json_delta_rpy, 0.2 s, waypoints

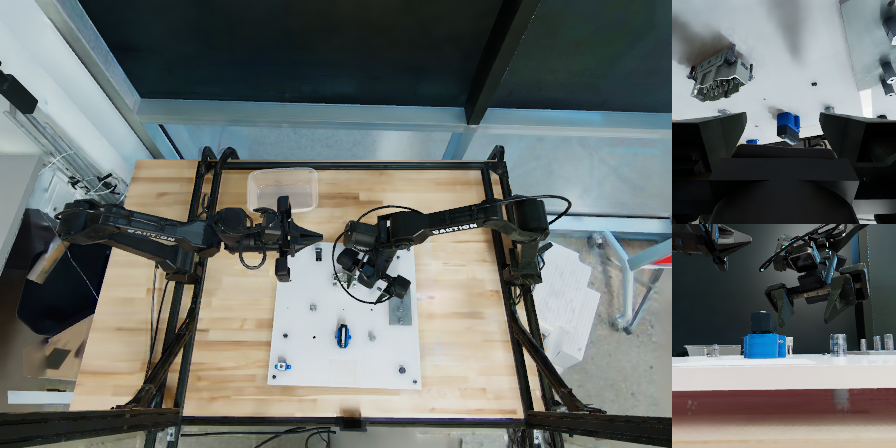R 432 64 87, 32 52 -79, -85 52 0, 75. Camera 500 314 1046, 0 -42 -91, -100 1 0

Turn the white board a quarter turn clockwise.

{"arm": {"position": {"x": 12.8, "y": -18.5, "z": -1.5}, "rotation": {"roll": -1.9, "pitch": 0.4, "yaw": 9.4}, "grip": 1.00}}
